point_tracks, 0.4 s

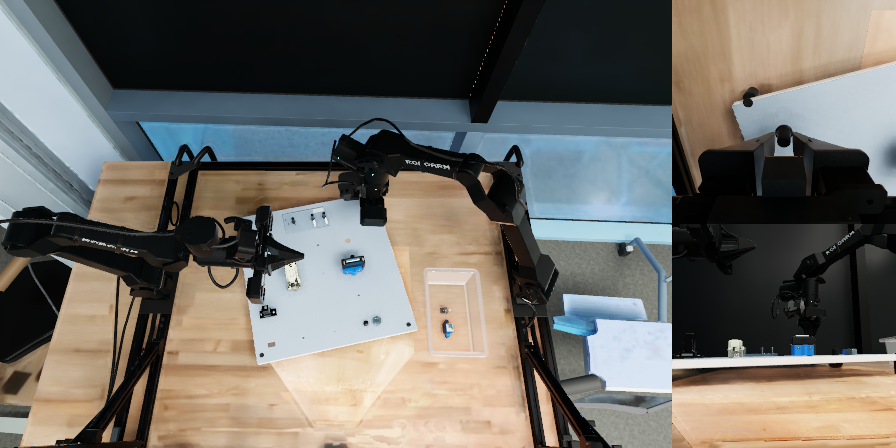R 86 -53 1106, -5 42 90, -2 90 -43, 15. Camera 1053, -1 -43 -90
0: (376.2, 179.2, 0.998)
1: (369.7, 197.4, 1.114)
2: (369.8, 209.5, 1.099)

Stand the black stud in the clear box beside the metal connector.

0: (376.7, 178.1, 0.991)
1: (370.1, 199.1, 1.104)
2: (370.2, 206.0, 1.096)
